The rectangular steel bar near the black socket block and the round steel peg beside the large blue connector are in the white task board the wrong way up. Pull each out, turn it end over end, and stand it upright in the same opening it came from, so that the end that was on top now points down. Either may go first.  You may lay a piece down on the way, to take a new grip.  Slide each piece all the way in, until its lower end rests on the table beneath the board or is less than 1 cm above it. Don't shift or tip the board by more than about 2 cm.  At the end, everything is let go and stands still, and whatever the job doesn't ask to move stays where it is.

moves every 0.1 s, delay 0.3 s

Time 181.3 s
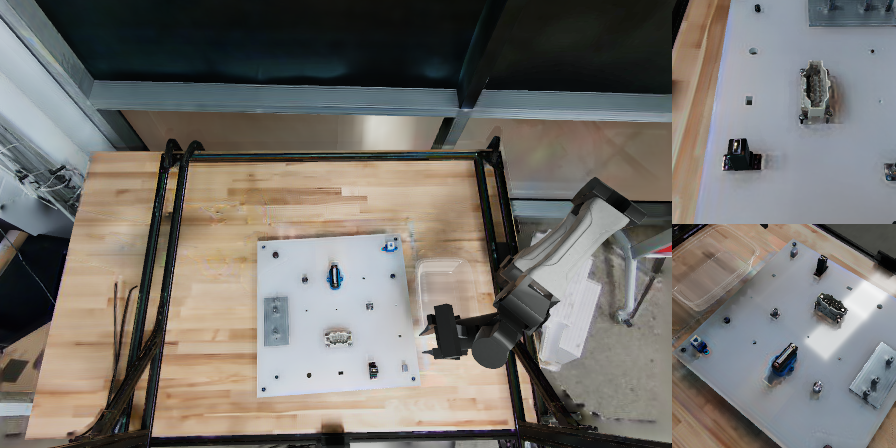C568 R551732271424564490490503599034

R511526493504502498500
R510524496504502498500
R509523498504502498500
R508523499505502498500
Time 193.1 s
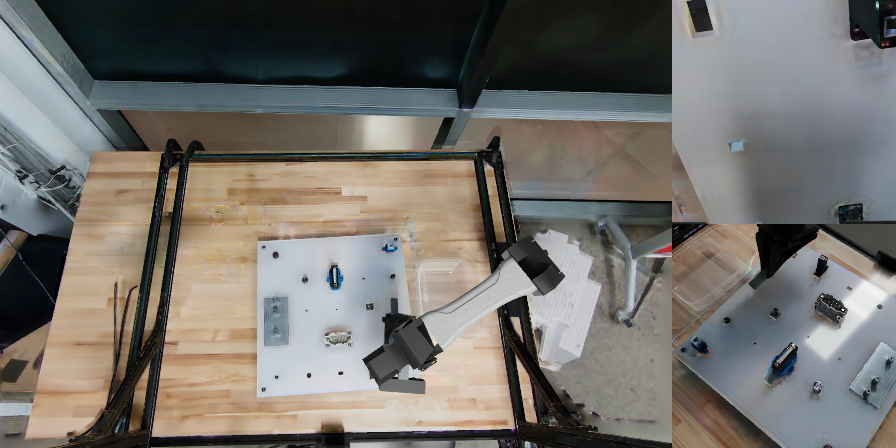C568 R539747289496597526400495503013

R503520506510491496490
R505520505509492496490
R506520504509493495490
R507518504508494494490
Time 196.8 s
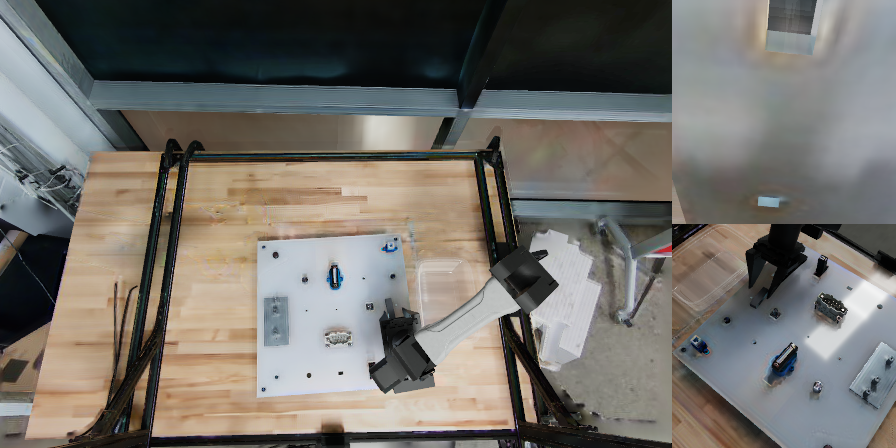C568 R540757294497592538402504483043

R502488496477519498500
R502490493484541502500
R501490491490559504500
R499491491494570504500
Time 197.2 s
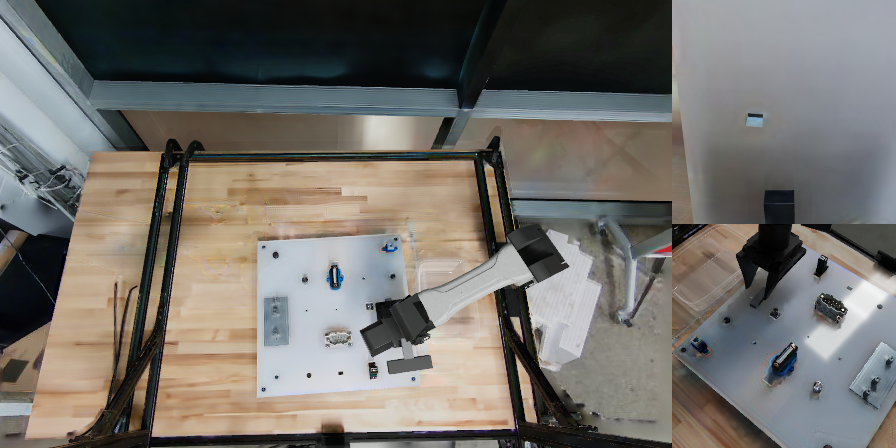C568 R538753297502599513401503487043

R500493495496576503500
R500494495497579502500
R499492495497580503500
R498492494498581503500
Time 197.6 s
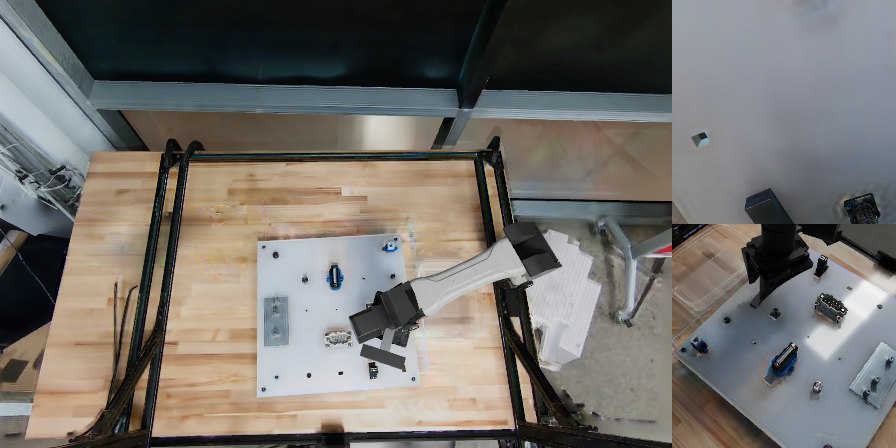C568 R539752296503600505407501538043

R498492493498581503500
R496492492498581503500
R495492492498581503500
R496492493498580503500
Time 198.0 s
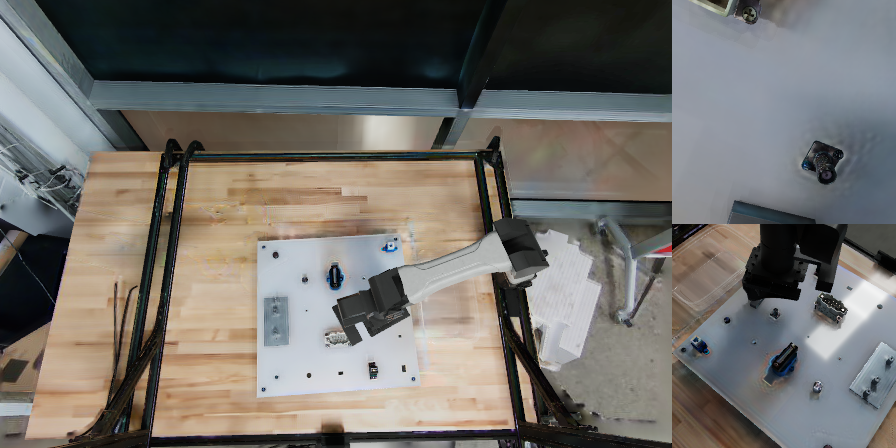C568 R540752298504600504461498592043

R499492494498580503500
R497489494499581504500
R494485494499581506500
R492484495499581507500
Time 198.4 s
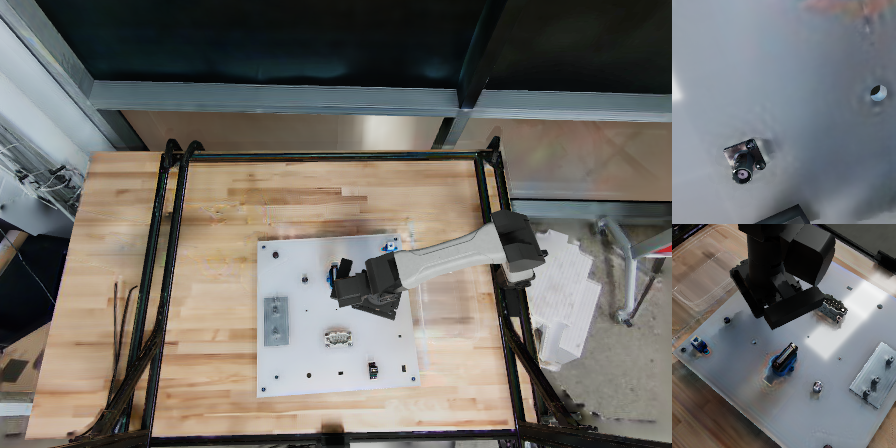C568 R541754297507600503537494593043

R492482498492559503500
R491479500485537501500
R492477500480519500500
R496476498477509500500
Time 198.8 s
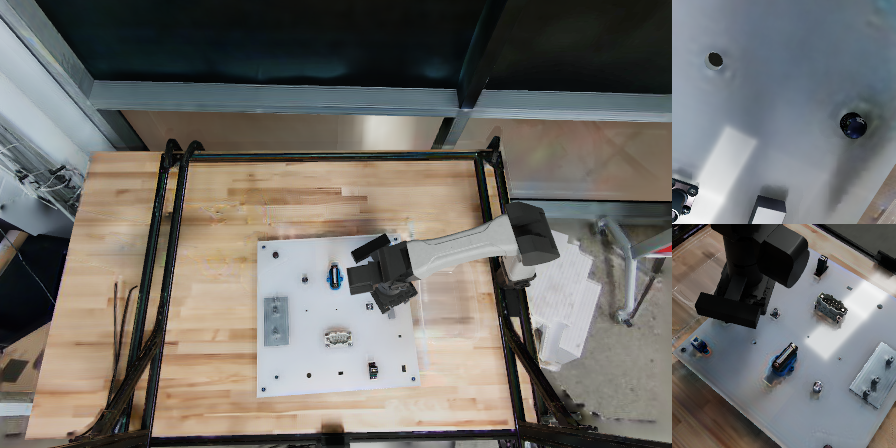C568 R543753296507600502591493542043

R497474495475504501500
R497474495475501501500
R496478494481499503500
R494482494487498504500
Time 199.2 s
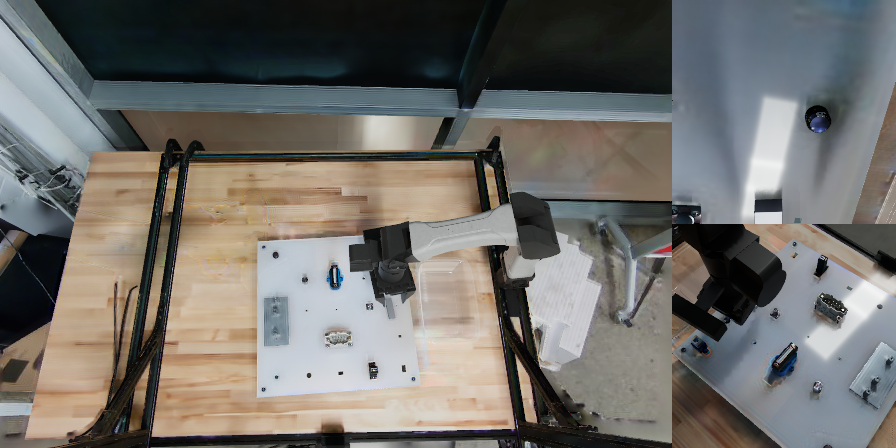C568 R541751297508599488598495519043

R494486494492498504500
R493488497495499504500
R493488499497499504500
R493489500498500504500
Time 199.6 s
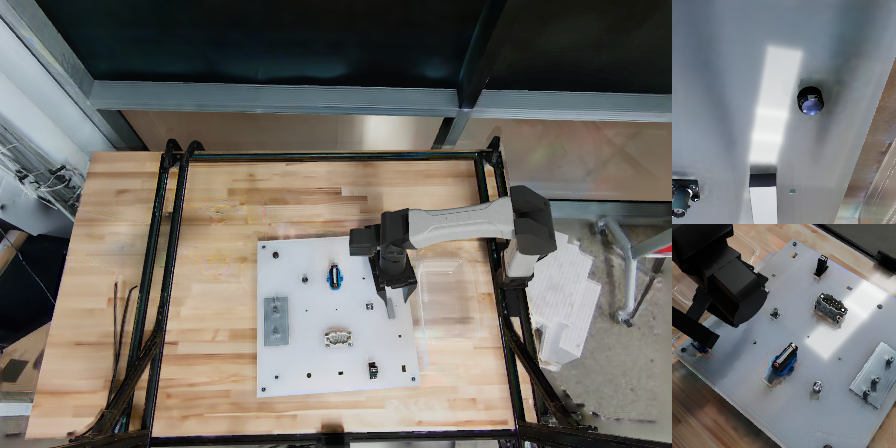C568 R542748296509595469598496518043

R494491501498500504500
R498494501
R499496501
R499496500
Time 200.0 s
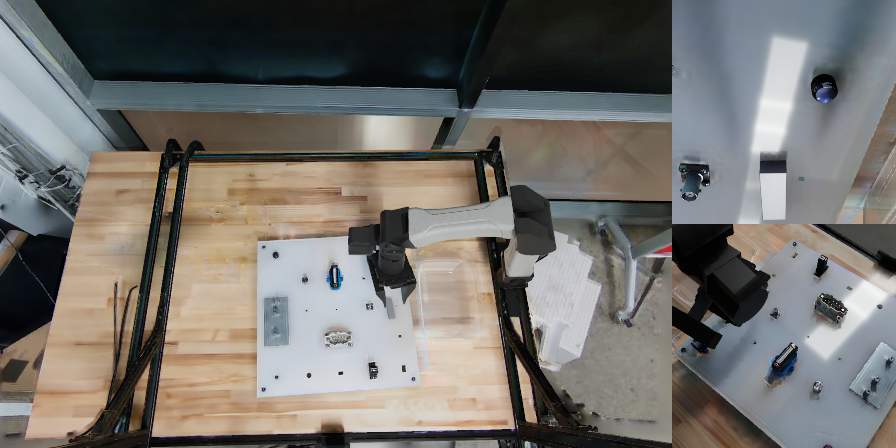C568 R541746296508594467598498519043

R499496500
R499497500
R499497500
R500497500
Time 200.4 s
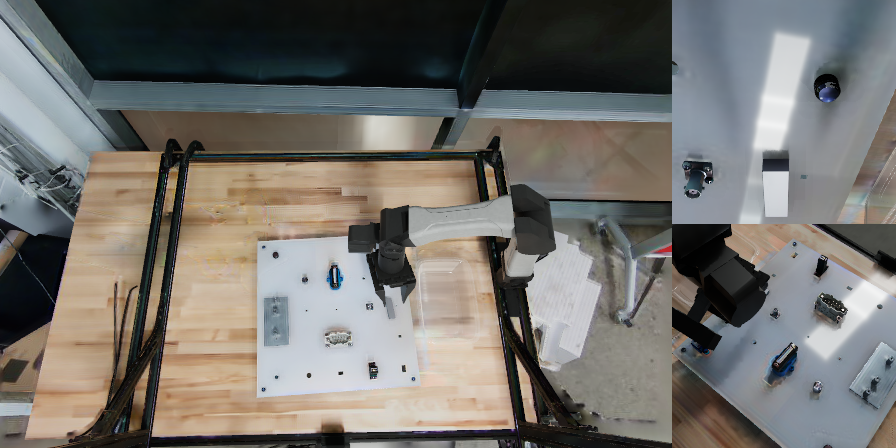C568 R541746296507594466598499519043

R500497500
R500498500
hold
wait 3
R499509502
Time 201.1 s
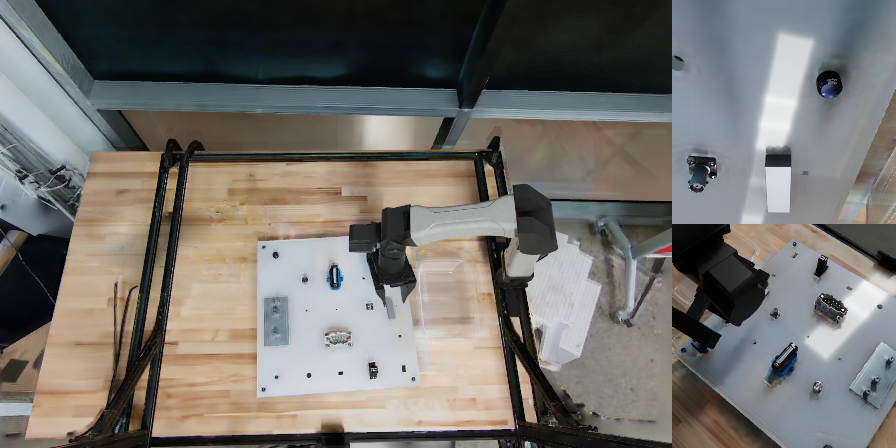C568 R540745296506594466598500519043

R498518503
R498526504
R504532505500501496500
R508530504500500494500
R509530503500500493500
R508530501500500493500
R508528501500500493500
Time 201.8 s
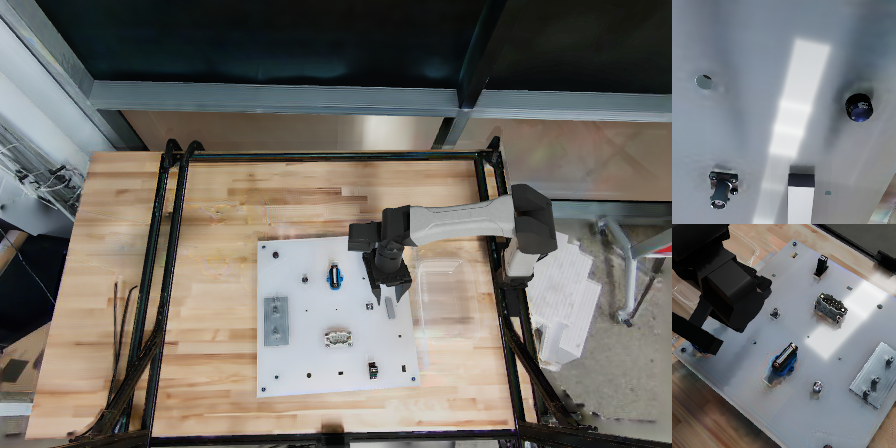C568 R537748297501594466598506518043

R509527501500500492500
R509526501500500493500
R509526501500500493500
R510526501500500493500
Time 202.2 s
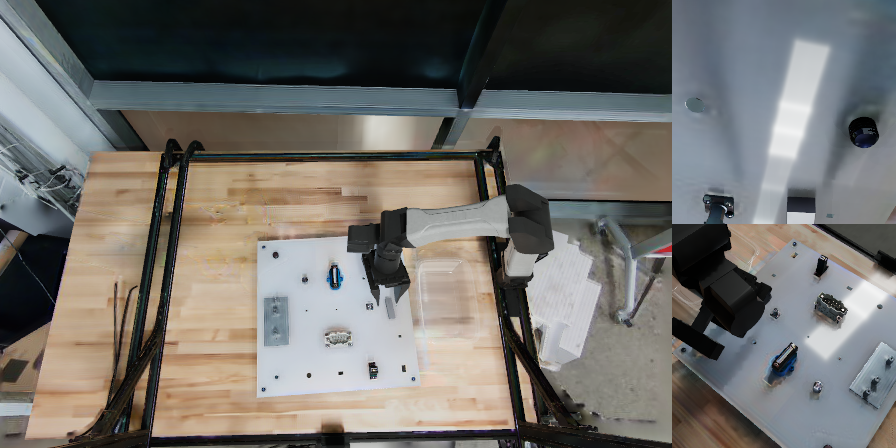C568 R537751297501594466598505518043

R510527501500500493500
R510526501500500493500
R510523501500500493500
R510520501500500493500
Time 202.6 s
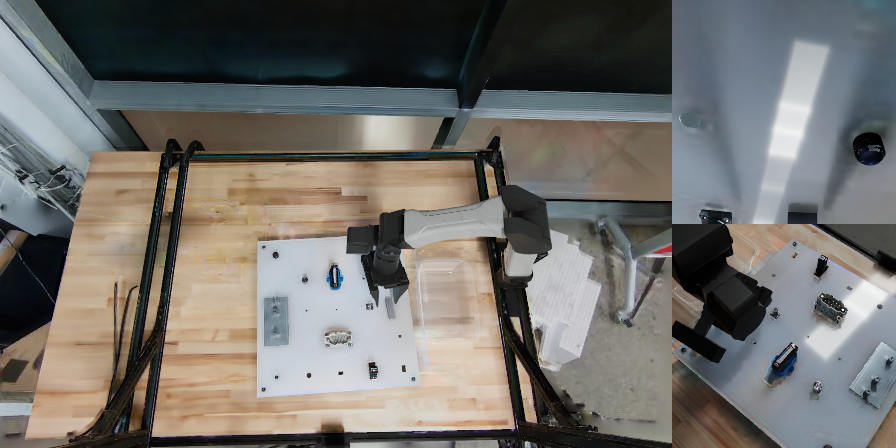C568 R537754297501594466598505518043

R510519501500500494500
R509519501500500494500
R509515501500500494500
R504508501500500497500
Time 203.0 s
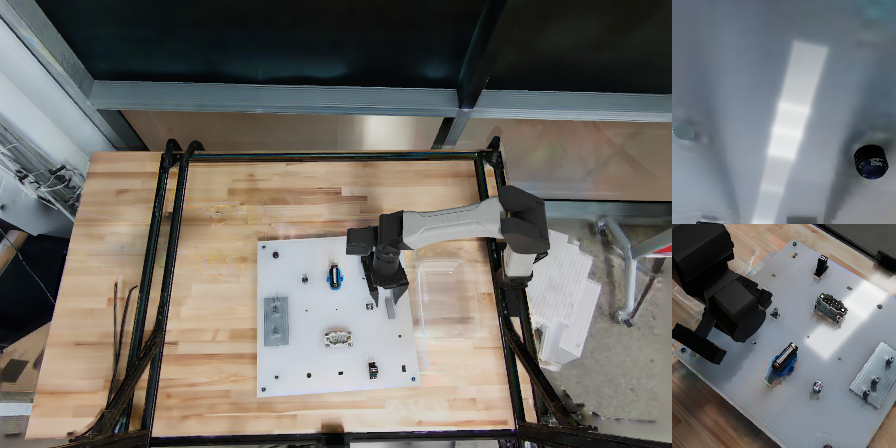C568 R537756297502594466598505518043

R501503501
hold
hold
hold
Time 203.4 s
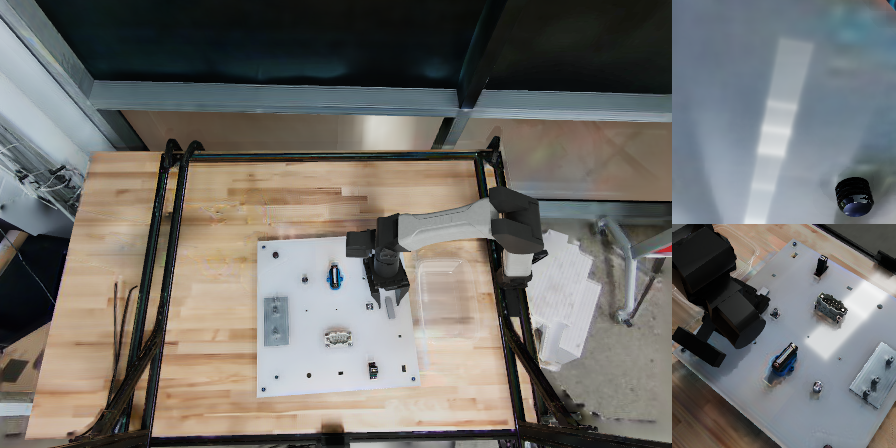C568 R539760297506594466598500517043

R500500500500500500460
R500500500500500500460
R500500500500500500473
R500500500500500500487
R500500500500500500487
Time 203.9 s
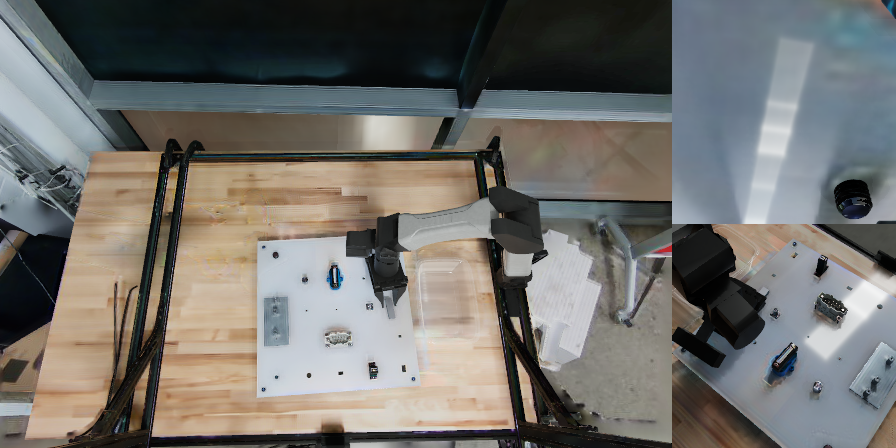C568 R539760297506594465598500517021

R500500500500500500487
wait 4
R500494500502498500490
R499488500504497501490
R498478501511492503490
R495469502517488506490
R491466497519484510490
R491467494520482512490
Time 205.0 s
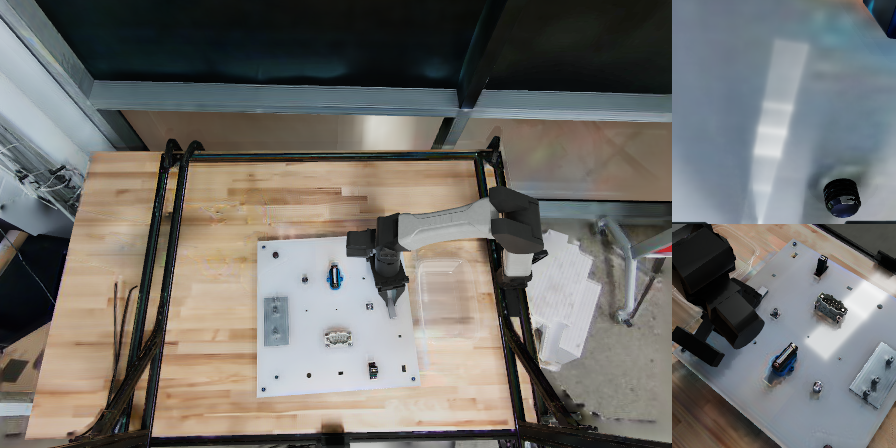C568 R541759298509594467598497518014

R494472492519481512490
R495475490519480512490
R496479488518479511490
R496480487518479512490
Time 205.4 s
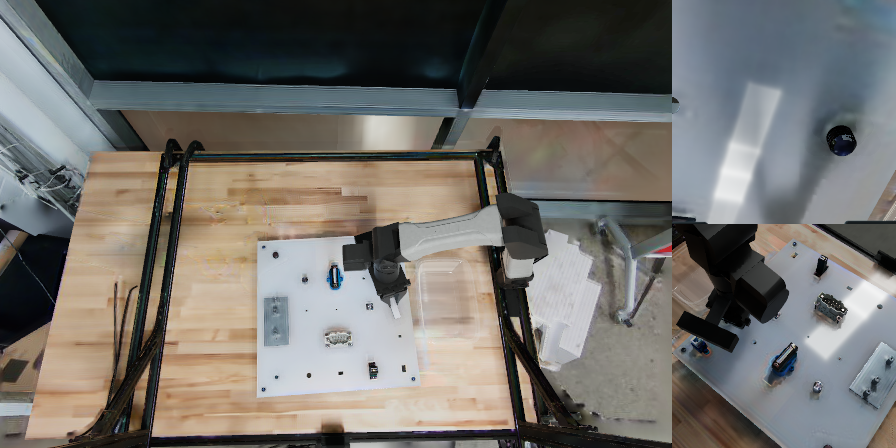C568 R541754297512598486594494533014

R496481486517479513490
R497481486517479513490
R495479486516479514490
R494478486515479515490
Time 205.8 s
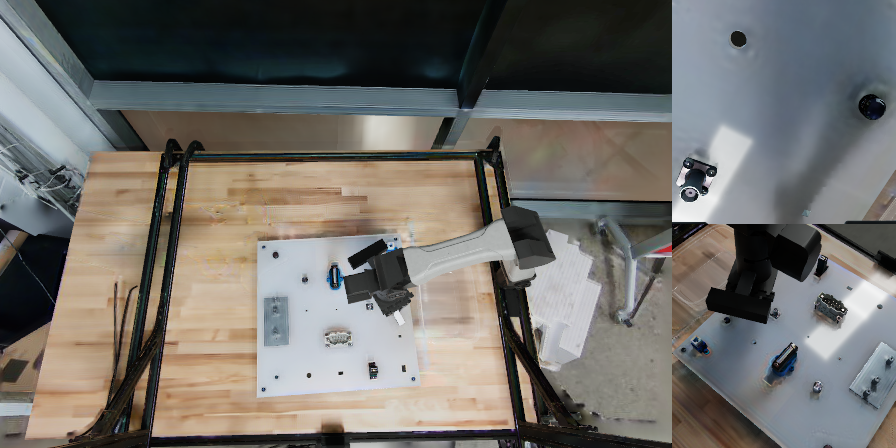C568 R542753292507600506585491553014

R494478486514479515490
R494477485513479516490
R493477484512479517490
R495478484512479517490
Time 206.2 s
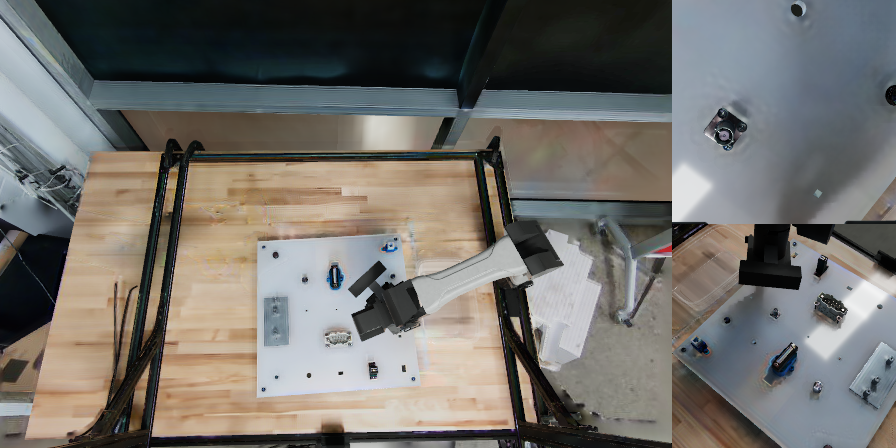C568 R544753288498597524571485569014

R498480486512479517490
R501482488512479516490
R502482488512479516490
R502481488511478516490
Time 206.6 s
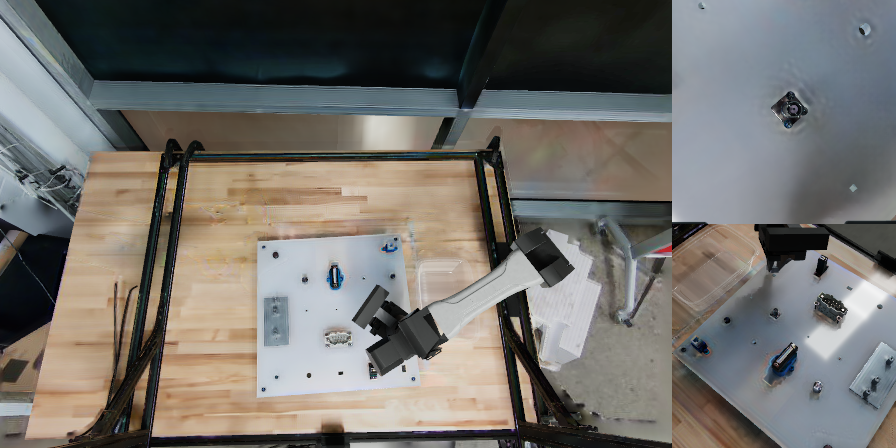C568 R542751282478592534556483581014

R502481488511478516490
R502481488510478516490
R502481488510478517490
R503481488509478516490
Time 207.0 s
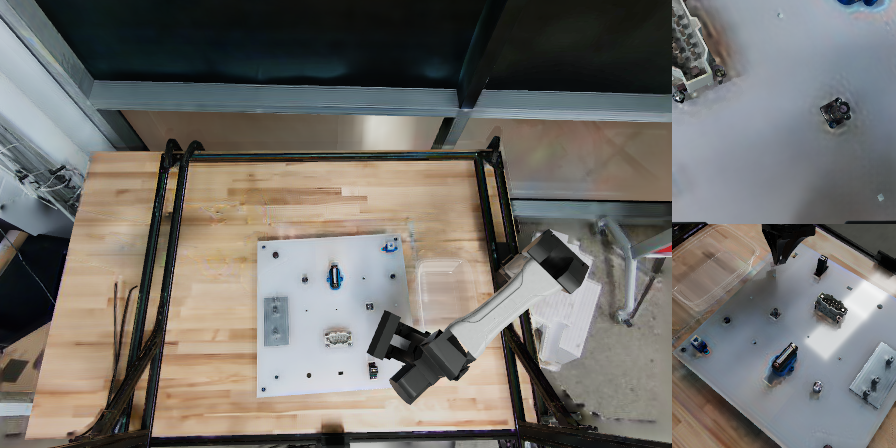C568 R542750277458583536538480590014

R504480488509478516490
R504480488509478516490
R505481488509478517490
R505483488509478516490
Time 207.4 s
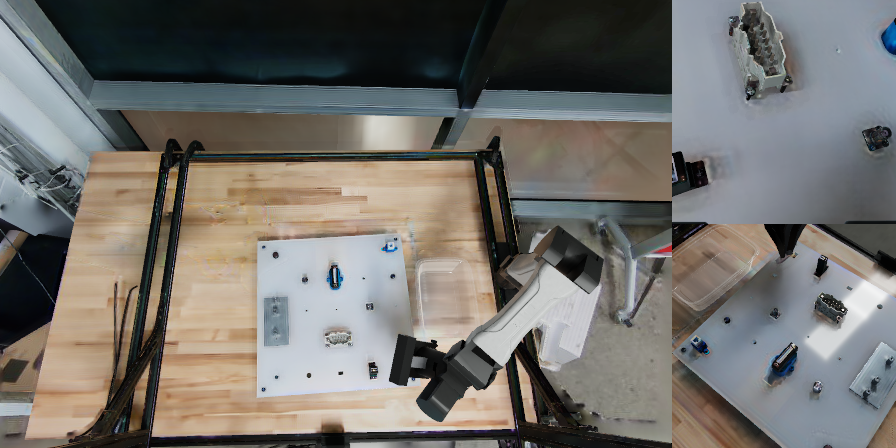C568 R542750271437572530520478596014

R506487489509482515490
R506490490508486513490
R506492492507489511490
R504490495505493508490
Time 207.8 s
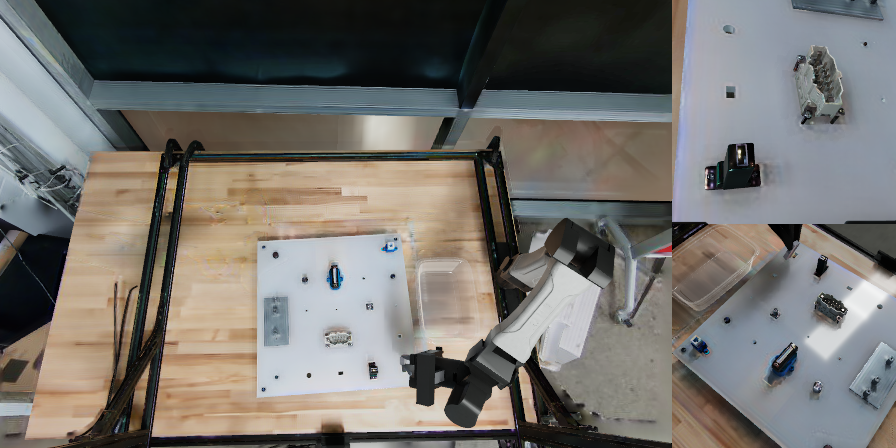C568 R542749265421558516502475597014

R503490496504495507490
R502491494502497506490
R503494493502497506490
R504497492501498505490
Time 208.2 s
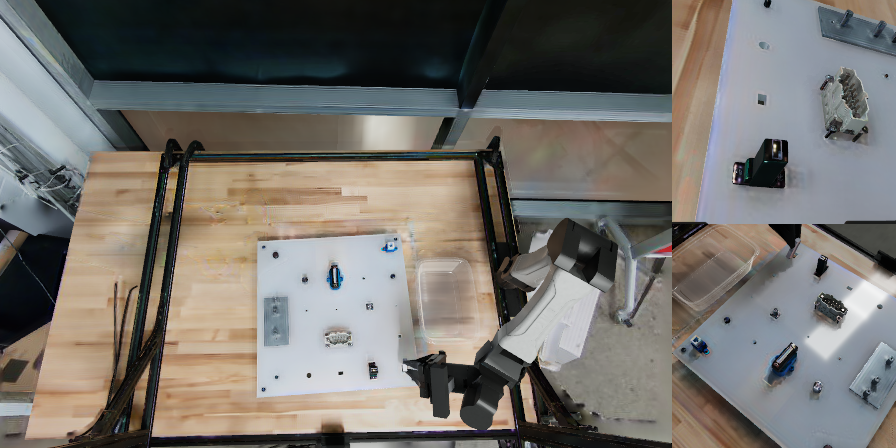C568 R543750262414550511494469595014

R504500493502498505490
R504501495502498503490
R504499497502499502490
R503497497
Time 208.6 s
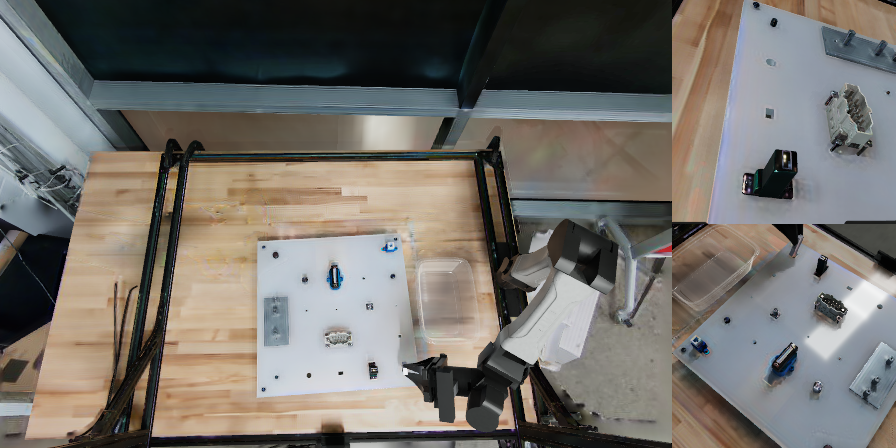C568 R543749260411545509493468595014

R502496497
R502496496
R502496496
R502496496
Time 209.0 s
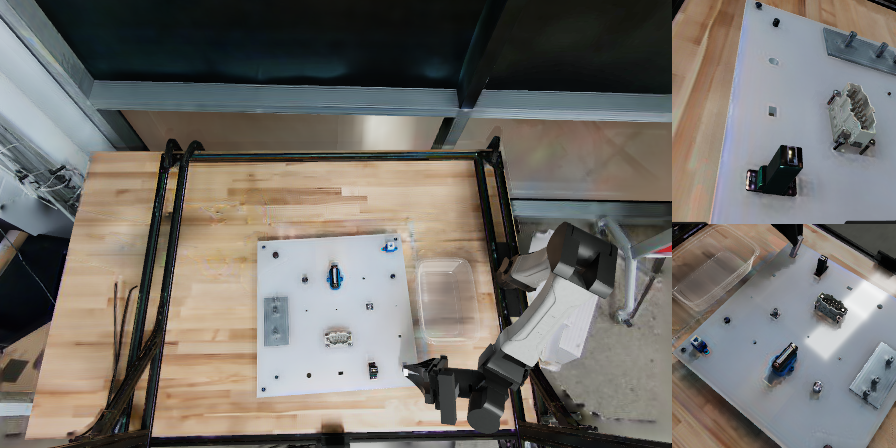C568 R544750259411544509493467594014

R501497498
R500497498
R500497499
R500498499
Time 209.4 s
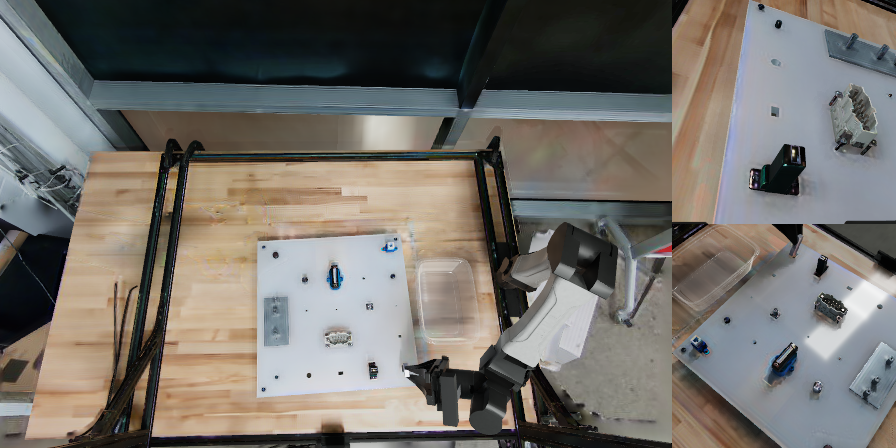C568 R544750259410543509493466594014

R500497499
R499498499
R499498499
R499497499
R499497499
R499498498
R499498499
R499498498
R499498499
R499498499
R499498499
R499498499
R499498499
R500498499
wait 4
R500501500
R500503499501500500490
R501506500502500499490
R501509500
R501511501503500498490
R501512501503500498490
R501511501503500498490
R501511501503500498490
R501511501503500498490
R501511501503500498490
R501511501503500498490
R501510501
R502508501
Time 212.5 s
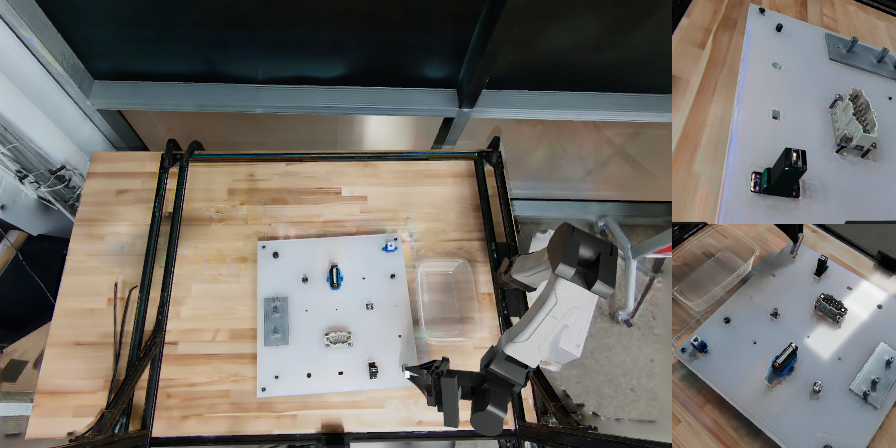C568 R544749258410543509493466594014

R502508502
R502508502
R503507502
R503505501
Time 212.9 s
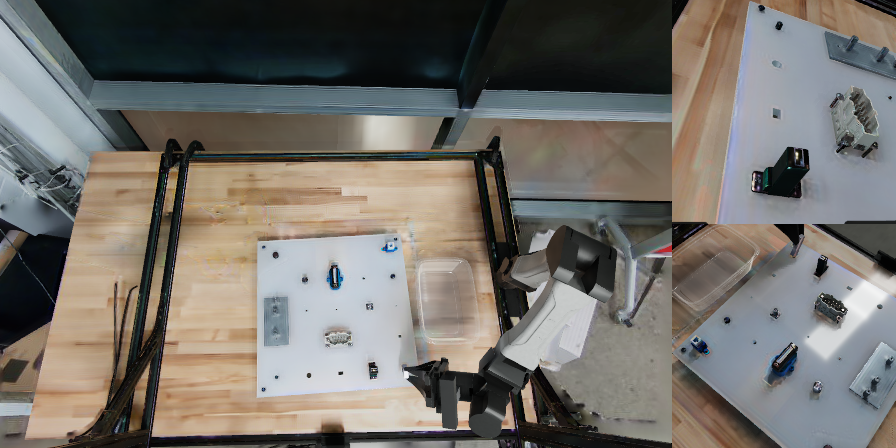C568 R544750258410543510493465593013

R503503501
R503504501
R502503501
R502503501
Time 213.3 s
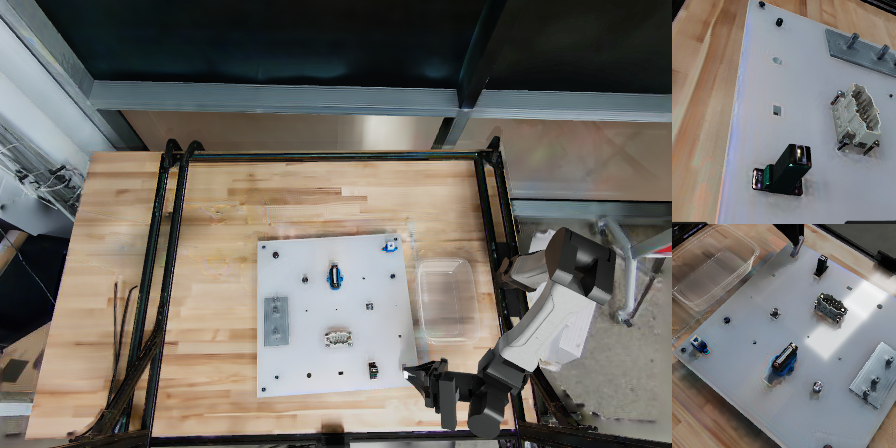C568 R544751258410543510493464593013

R502503502
R502503502
R502503502
R502503502
R502503502
R502505500
R501508499
R501508499
R501508498500499500490
R501509496
R501509494499499500490
R501509493
R501508493
R501508493
R501508493
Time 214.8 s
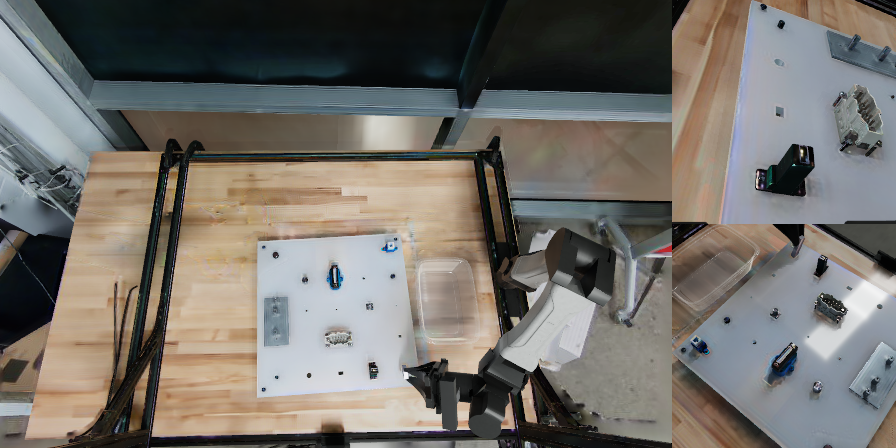C568 R544751258410542510493465593013

R501508493
R501508493
R501508493
R501508493
R501508493
R501506494496498499490
R502504494494498500490
R503505496489498500490
R504506498485497501490
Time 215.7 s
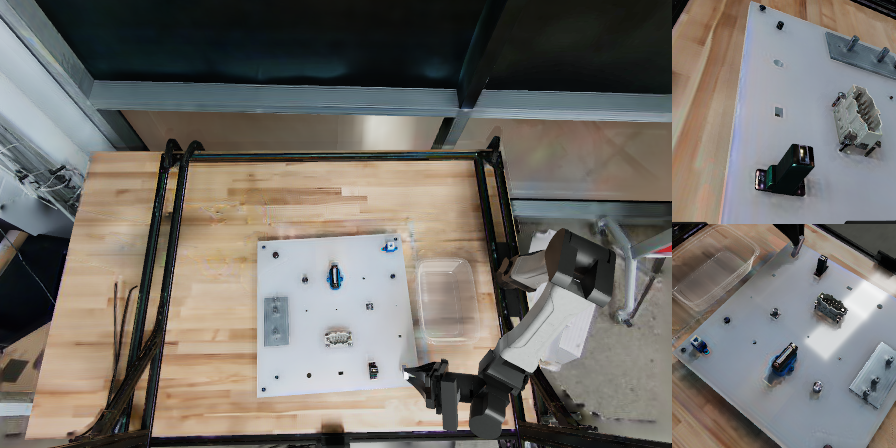C568 R544751258409541510494464593013

R505507500483497501490
R505509501483496500490
R504509499488496498490
R503510500489496498490
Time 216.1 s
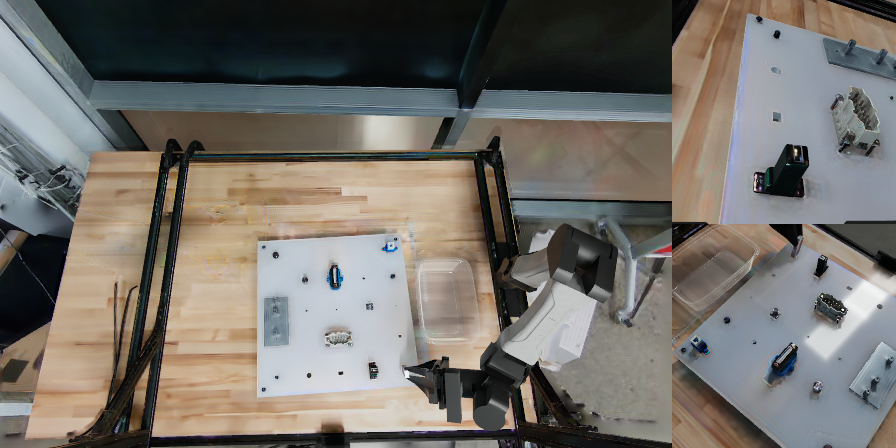C568 R544751258408538506495473596013

R503510501488497499490
R503511501487497500490
R503510502488497500490
R502510501493498499490
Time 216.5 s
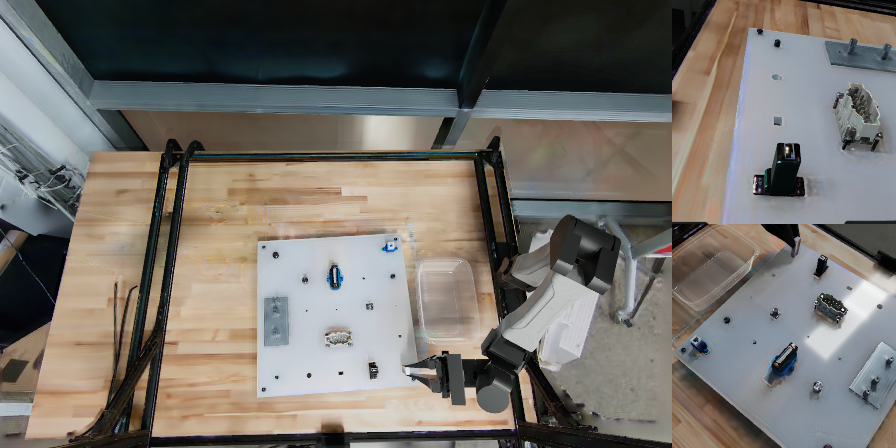C568 R545752260406535499494487599013

R500506499497499499490
R497505498
R496506498500501499490
R496503498
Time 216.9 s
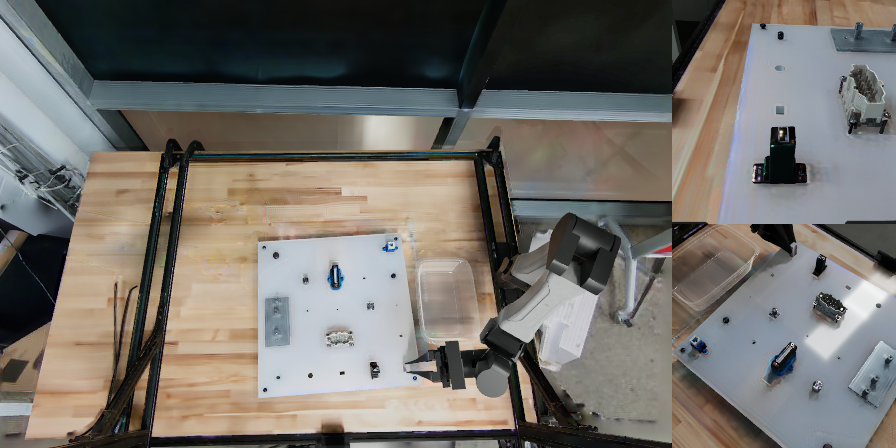C568 R545755261406535493492497600013

R496499498
R496499498
R496499498
R496498498
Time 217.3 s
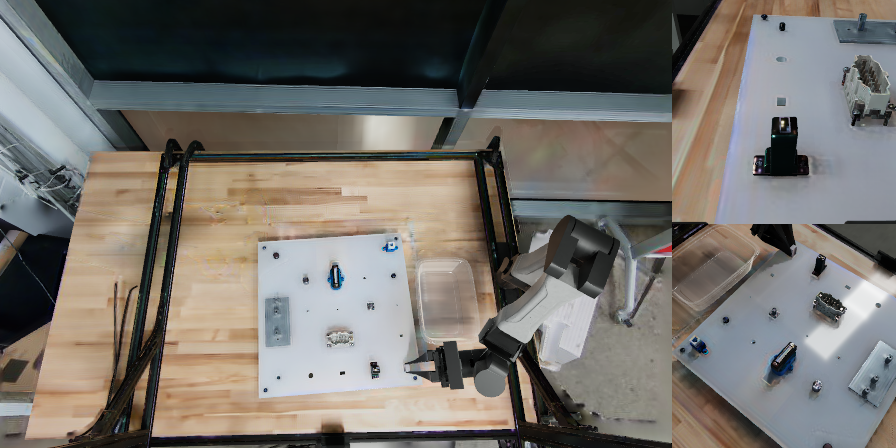C568 R546757261407536493491497600013

R496498498
R496499498
R496498498
R496499498499501501516
R496499498499501501516
R496499498499501501515
R497499495
R497499495
R497499495
R497499495
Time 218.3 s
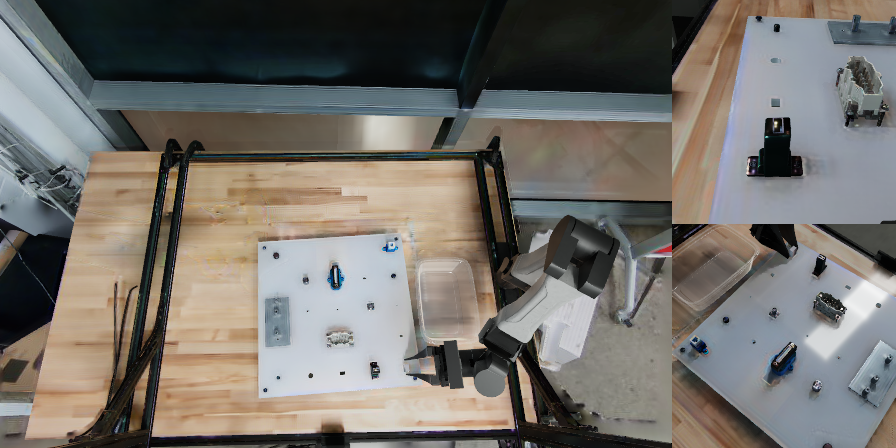C568 R545757262407535494493497600029

R497499495
R498495496
R499491496
R502484496499500498500
R505476496499500497500
R494466503497506496500
R481457508494513496500
R467451511490519499500
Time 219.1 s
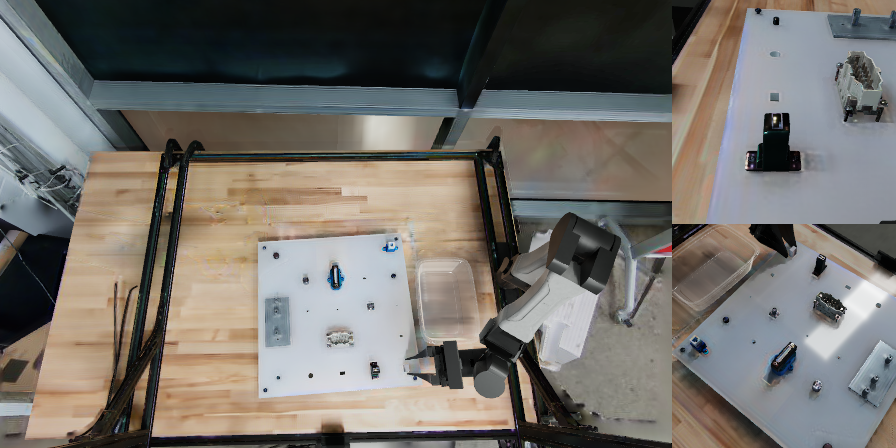C568 R547757262408540495492494600029

R456447512486523504500
R459451510487520506500
R455452516489523507500
R457457519492522505500
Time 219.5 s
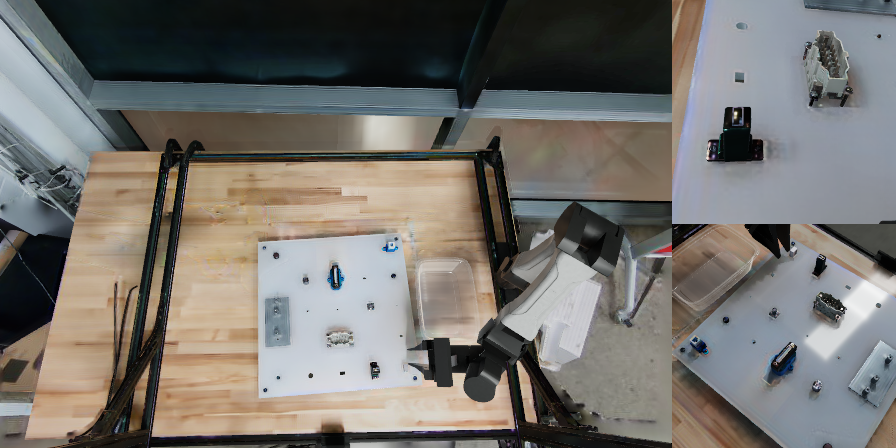C568 R546754268416553505499488599029

R460463516493520505500
R459467517493520505500
R457469519494521504500
R459471517494520505500
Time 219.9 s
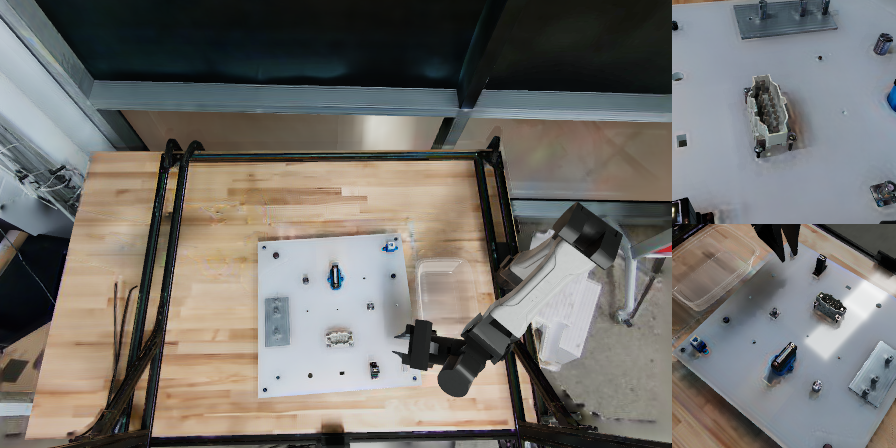C568 R537745274420556520519493598029

R456473518494520506500
R455476519495521506500
R457478519496520507500
R456481519496520508500
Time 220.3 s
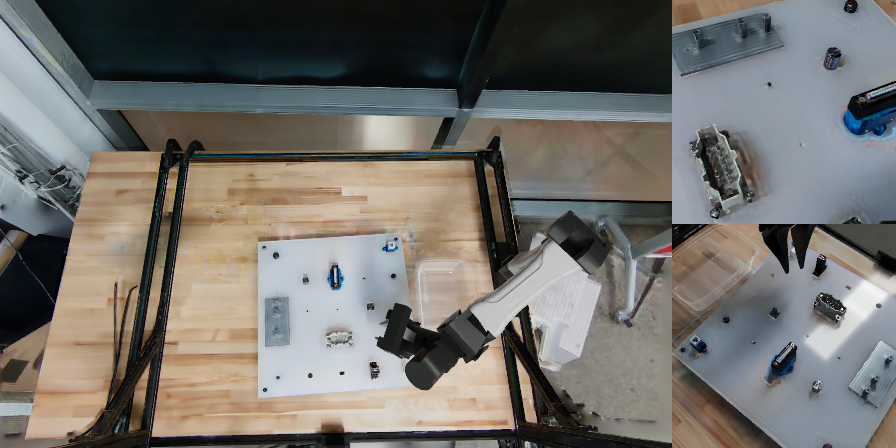C568 R528742281428561533537494593029

R454483521497521508500
R454484521498520508500
R453487523498521509500
R454487523499520509500
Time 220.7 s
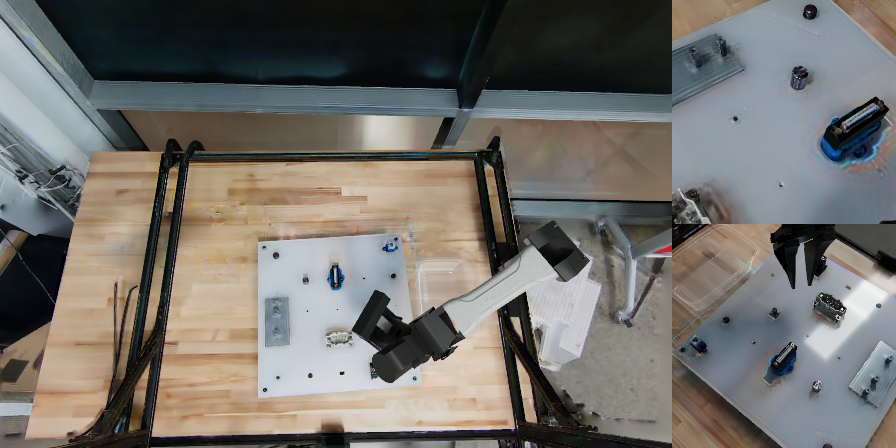C568 R520742286436564543551494586029

R454488523500520510500
R464486519501515511500
R467485517502513511500
R470483516502512510500
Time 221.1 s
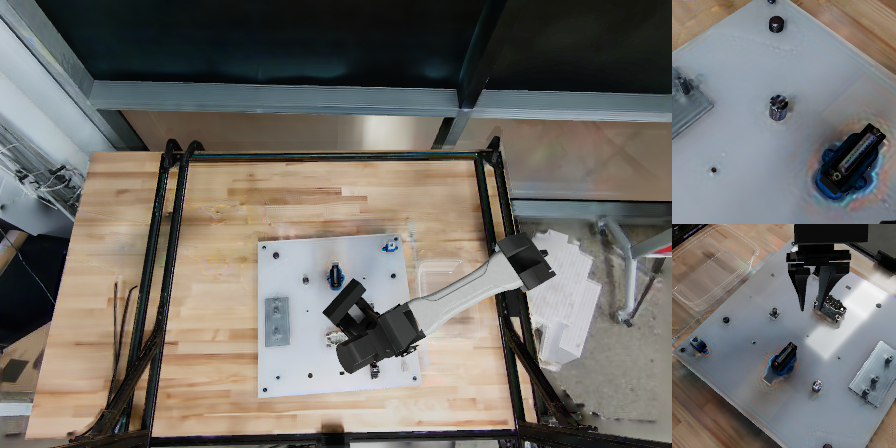C568 R508744293448567553568494573029

R468483516502512510500
R472485517503511509500
R474485516503510509500
R476485514503509509500
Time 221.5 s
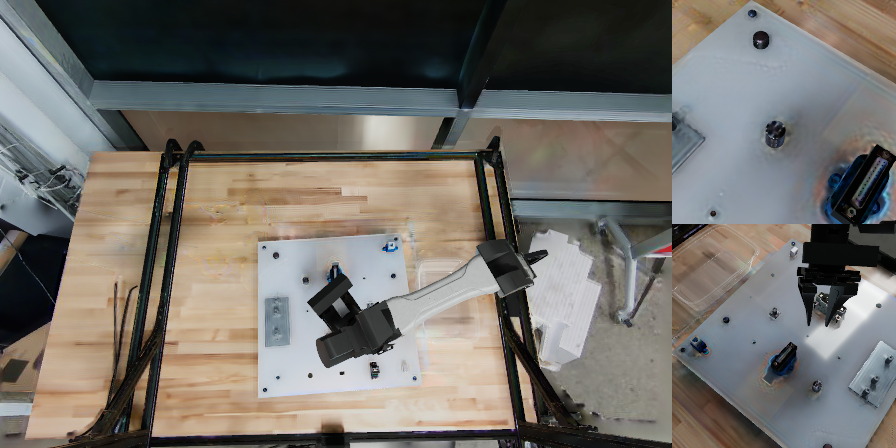C568 R502746296454567558576496565029

R477484514503508509500
R477484515504507509500
R478485515504507509500
R480485514504507508500
